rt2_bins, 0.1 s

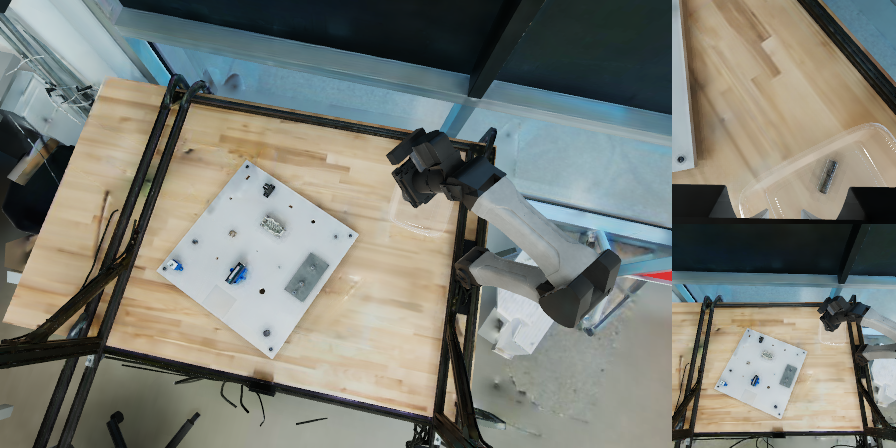R 195 -147 135, 42 -25 -87, -58 -82 -4, 28. Camera 313 166 945, 5 -24 -97, -98 -21 0

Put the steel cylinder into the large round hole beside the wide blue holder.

0 122 125 119 126 127 115 162
